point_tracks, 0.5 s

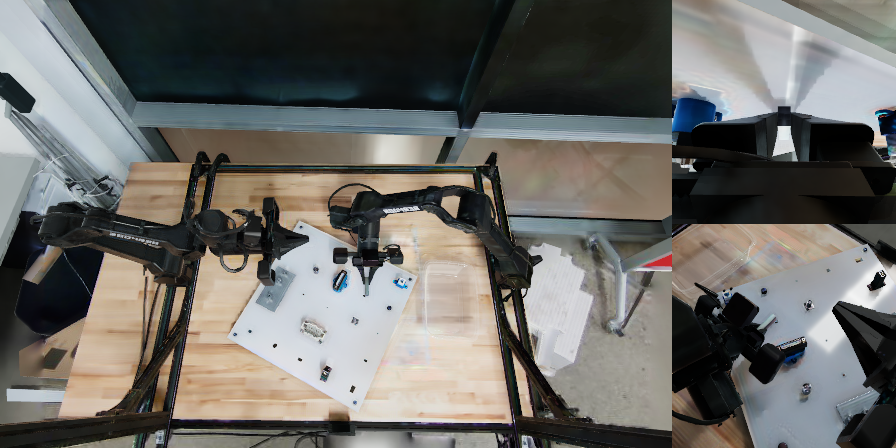R 84 155 1024, -1 95 32, 100 1 1, 10. Camera 1037, 0 -42 -91
0: (368.4, 239.6, 0.986)
1: (361.2, 280.3, 1.024)
2: (372.0, 280.4, 1.024)

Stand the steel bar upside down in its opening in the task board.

0: (371.3, 240.7, 0.958)
1: (362.8, 280.7, 1.003)
2: (370.1, 282.0, 1.000)
